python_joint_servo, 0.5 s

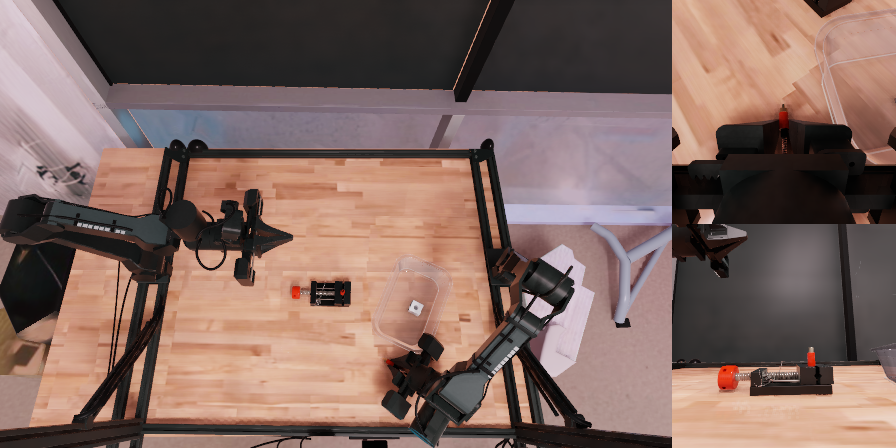R joints 52 118 73 -44 37 -93, 305 222 16, 49 -36 -80, -58 -81 1, 10. Camera 468 303 1025, -3 -40 -92, -100 0 3
arm.servo_j([0.915, 2.054, 1.265, -0.765, 0.650, -1.614])
arm.gripper.move(0.010)

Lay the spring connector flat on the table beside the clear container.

arm.servo_j([0.915, 2.061, 1.261, -0.750, 0.653, -1.615])
arm.gripper.move(0.000)
